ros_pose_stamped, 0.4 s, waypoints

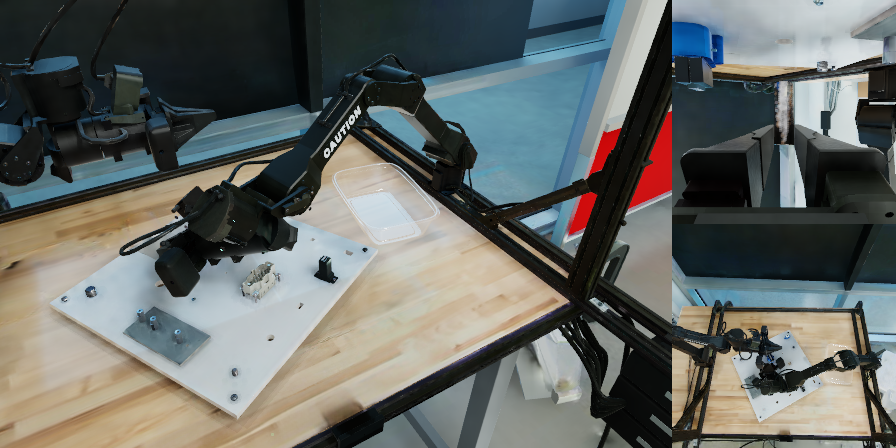R 593 40 110, 64 -67 -37, 73 69 1, 16. Camera 656 680 588, -39 -70 -59, -87 49 0
pose: {position: {x: 0.5929, y: 0.0396, z: 0.1101}, orientation: {x: 0.330, y: 0.758, z: -0.218, w: 0.518}}
gripper: {position: 0.0156}

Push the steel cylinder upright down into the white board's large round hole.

pose: {position: {x: 0.6042, y: 0.0285, z: 0.0898}, orientation: {x: 0.329, y: 0.759, z: -0.217, w: 0.518}}
gripper: {position: 0.0000}
